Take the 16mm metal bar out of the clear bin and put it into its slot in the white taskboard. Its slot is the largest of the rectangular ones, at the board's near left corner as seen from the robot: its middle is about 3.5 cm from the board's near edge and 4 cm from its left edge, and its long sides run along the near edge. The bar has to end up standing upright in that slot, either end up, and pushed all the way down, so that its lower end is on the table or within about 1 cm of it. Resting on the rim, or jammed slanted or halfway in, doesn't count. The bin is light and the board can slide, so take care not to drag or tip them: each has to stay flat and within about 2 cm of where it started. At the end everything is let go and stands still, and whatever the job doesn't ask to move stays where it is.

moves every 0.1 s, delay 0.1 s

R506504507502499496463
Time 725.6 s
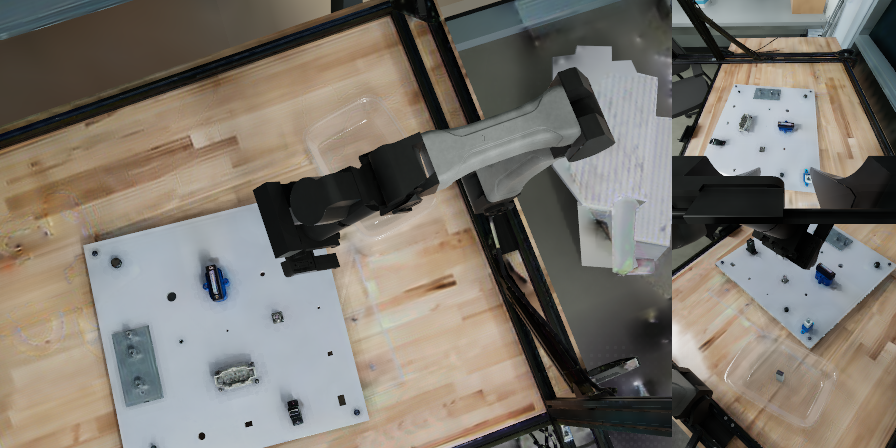C579 R477804303430568479470498595074

R512507515504498492463
R522513524506496486477
R530520532509495481500
R531522527508494480507
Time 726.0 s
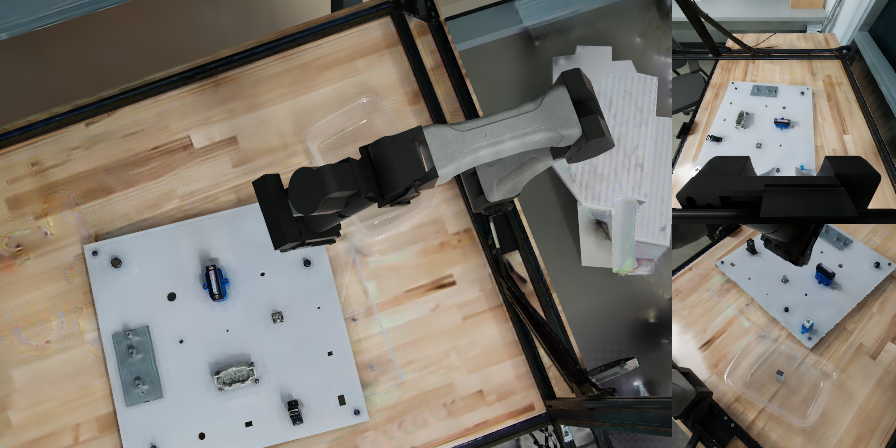C579 R479805309433572481470497595039

R535526526509492477500
R537528527509491476500
R533527525508492477500
R535530526508492476500
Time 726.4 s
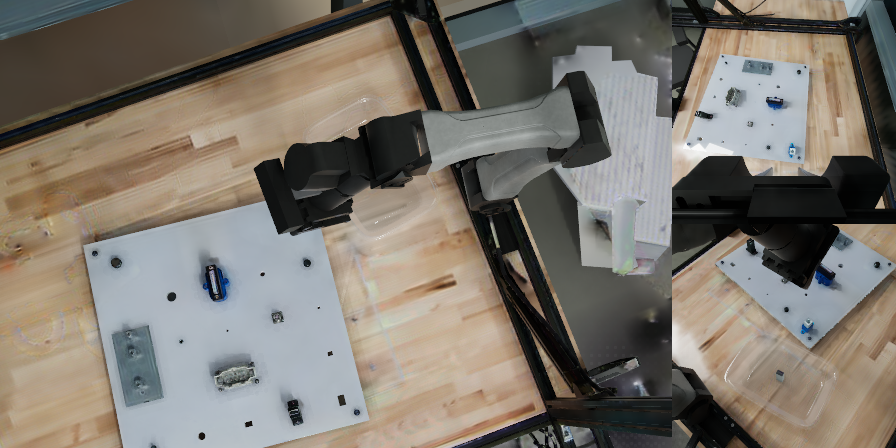C579 R486809318447583485465494594037

R536530527508492475500
R532526524507493478500
R533528525508493477500
R534530525508492476500
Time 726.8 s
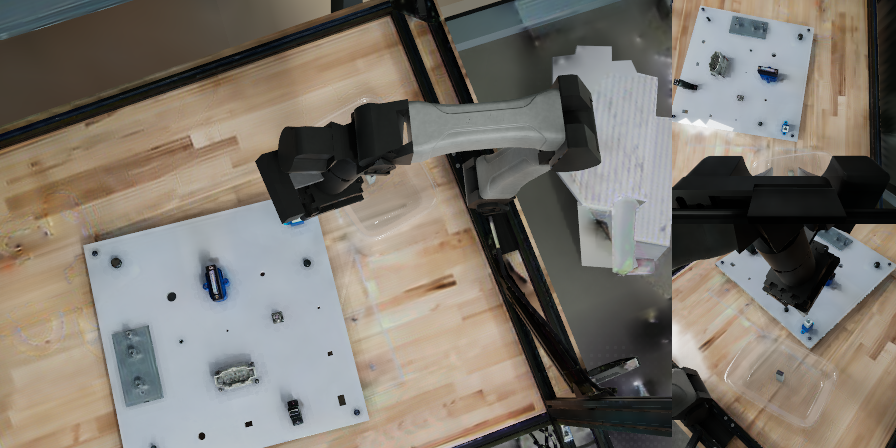C579 R493815326462592490460494591037

R532530523508493477500
R534535525508493476500
R534537525509493475500
R532535524508494477500
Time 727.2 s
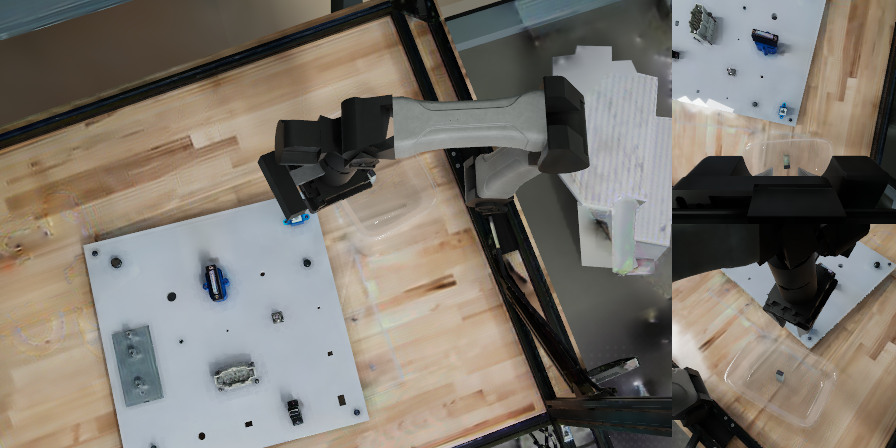C579 R499823332478597494454495589037

R527533519507495480500
R522530514505495485500
R518527511504496488500
R514524509503497490500
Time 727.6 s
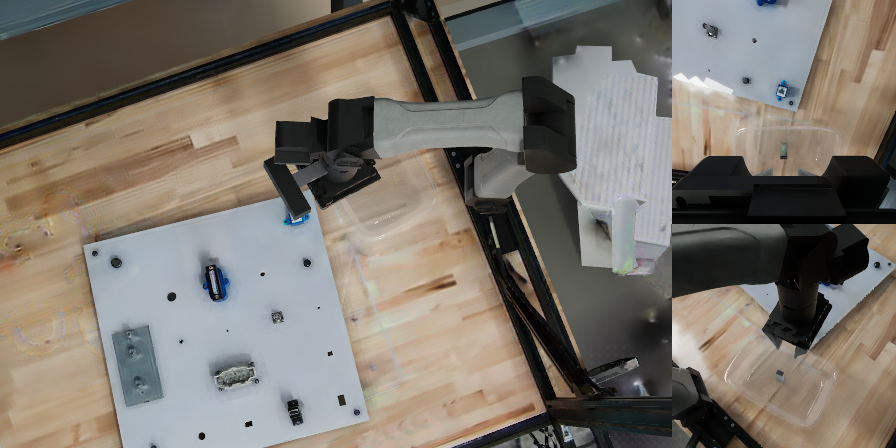C579 R504830336492600498450497587037

R510521508503498492500
R508519507503499494500
R508518507502499494500
R509518507502499494500
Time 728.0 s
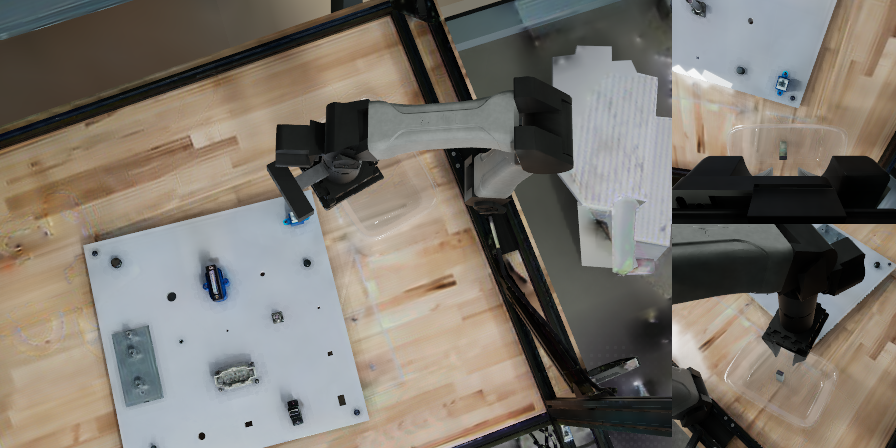C579 R505834337494600500449497586037

R509518507502499493500
R509517506502499493500
R508514505502499494500
R508511504501499494500
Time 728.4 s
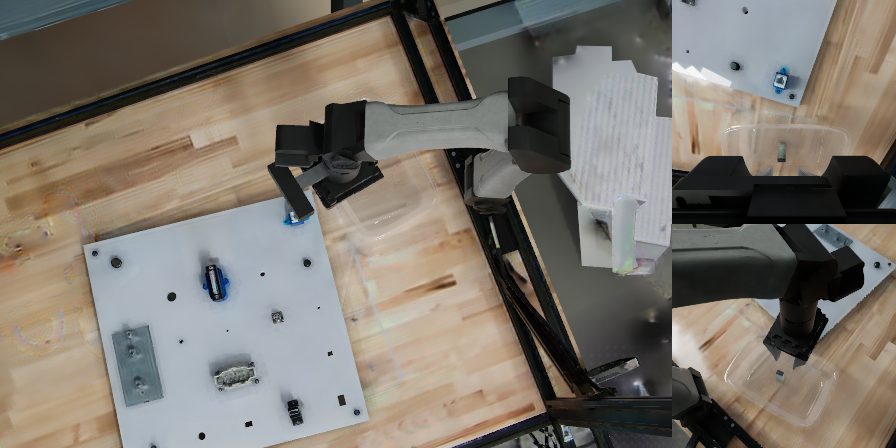C579 R505836338495600501449497586037

R508510503501499495500
R509509503501500494500
R509509503501500494500
R508508503501500495500
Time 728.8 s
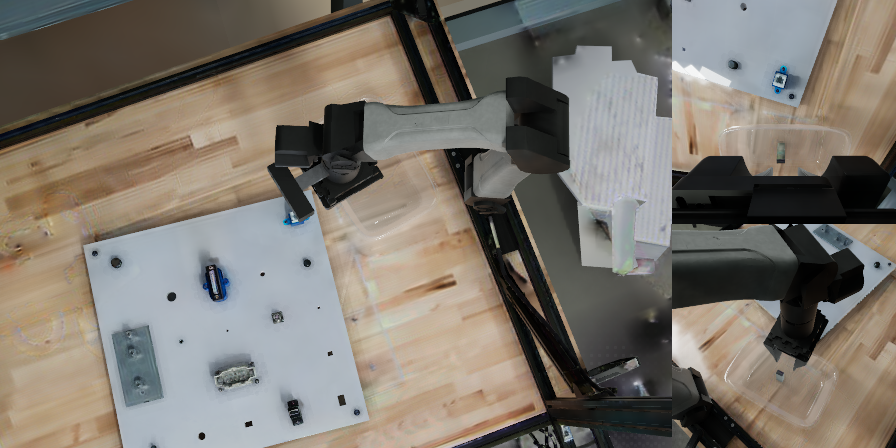C579 R506838339497600501448497586037

R506505502501500497500
R503501501
hold
hold
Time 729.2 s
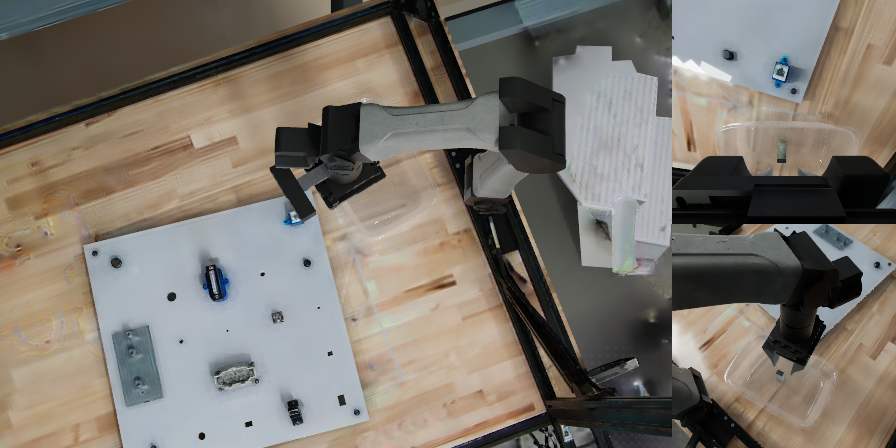C579 R507839339500600502448498586037

hold
R503505499500504500500
R506510498500508500500
R507516498500510500500
R504516498500511501500
R499514499500510503500
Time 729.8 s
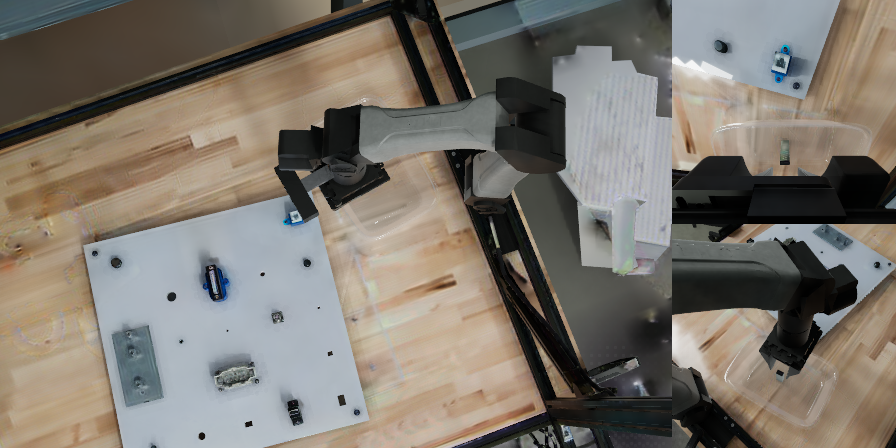C579 R511843339503600502453500588037

R495508499500508503500
R495508499500506503500
R495508499500504502500
R497510499500503502500
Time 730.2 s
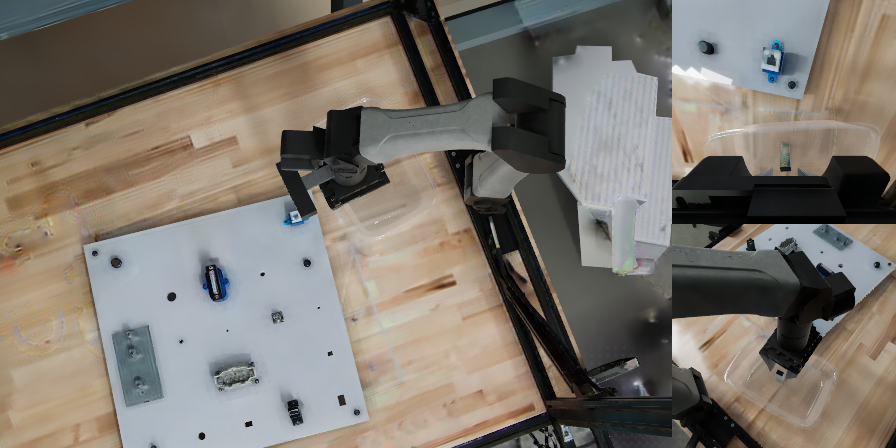C579 R510845339501600502457498590037

R498511499
R498511499
R497508500
R497505500
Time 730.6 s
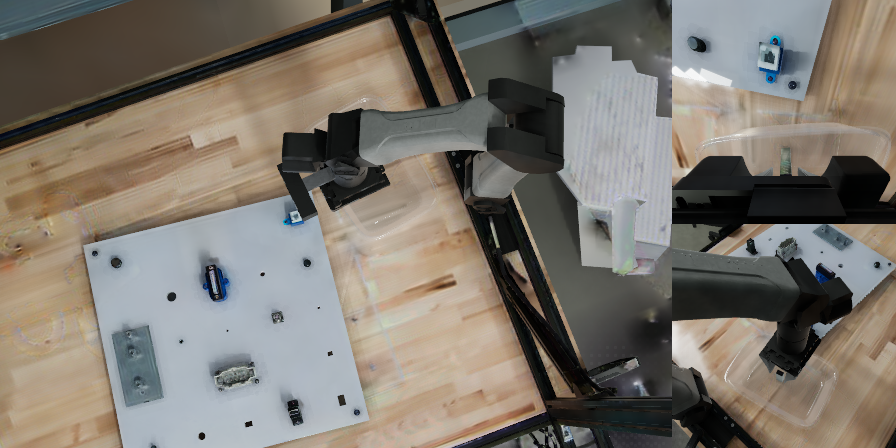C579 R510848339501600502457499590037

R497502500
R498502499
R498501499
R499501499
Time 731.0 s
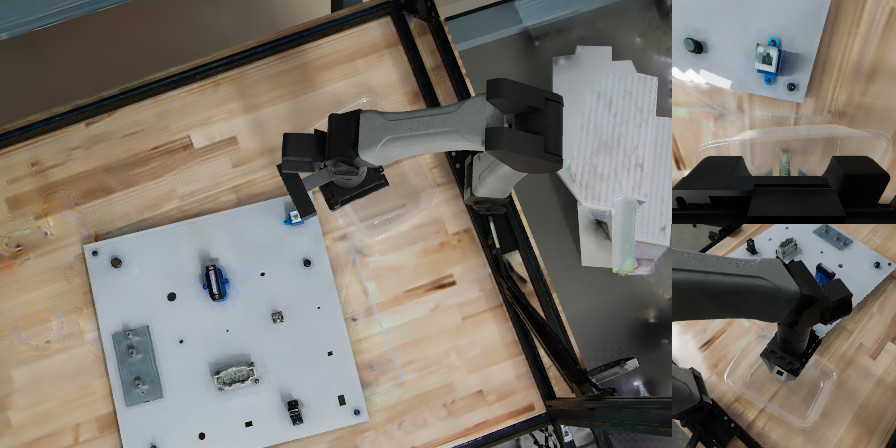C579 R510849339500600502458498591037

hold
hold
hold
hold
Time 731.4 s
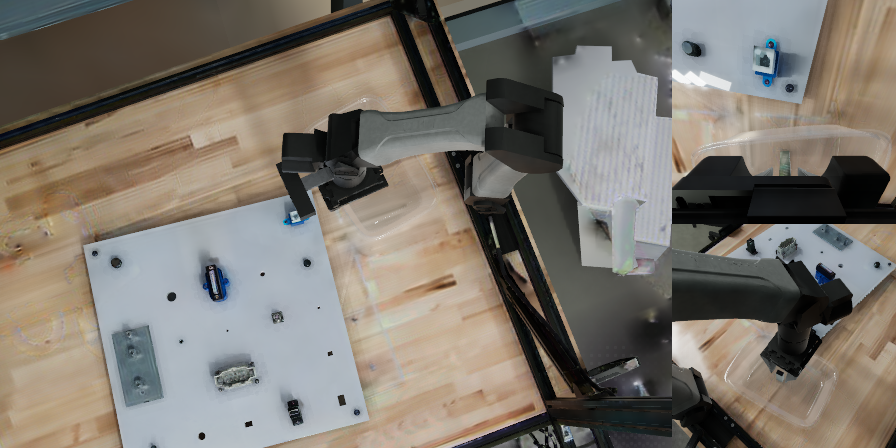C579 R510849339500600502459498591037

R500500500499500500463
R500500500499500500463
R500501500500500500477
R500500500500499500486
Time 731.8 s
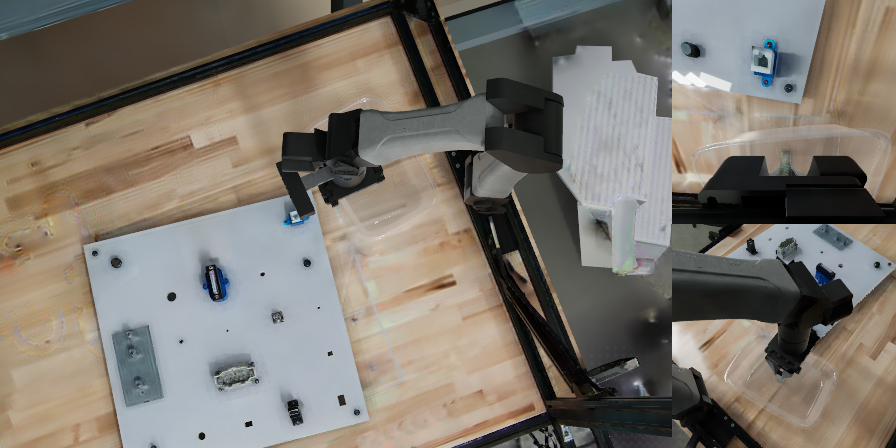C579 R510849339500600502460498591014

R500500500500499500486
R500500500500499500486
R500487498
R500474497
R498455484
R494439472
R494445461500501503490
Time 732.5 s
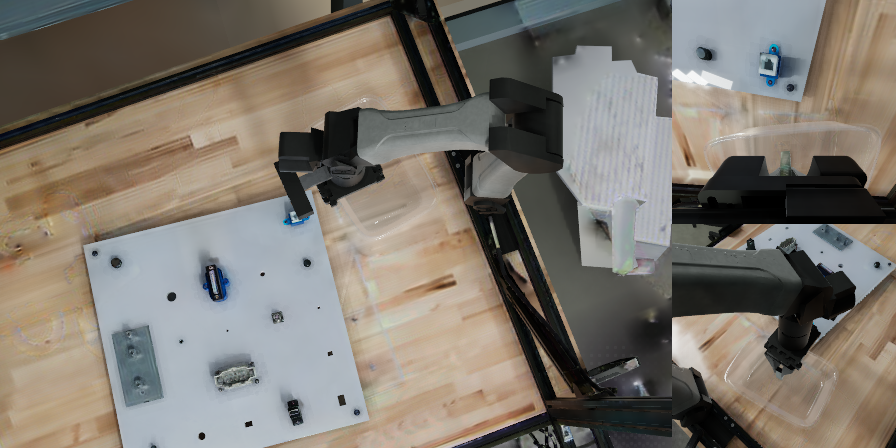C579 R506838334499600502457497590014

R501458459501504503490
R507472459501507502490
R508480471501507501490
R502483470502508504490
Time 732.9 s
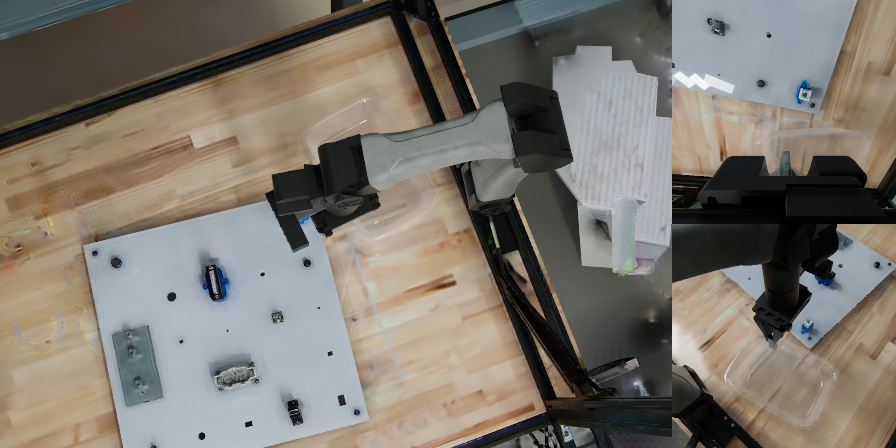C579 R507832321497600502458497591014

R497485467502508506490
R495487459503507507490
R494489467502506506490
R493493468502507506490
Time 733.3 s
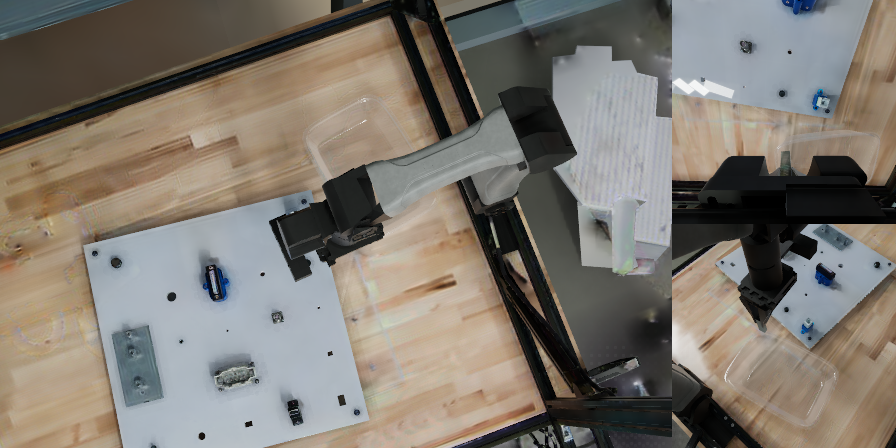C579 R507829310493600504459493591014

R491495466502508507490
R488496459502507509490
R488495465501506509490
R487496465500507509490
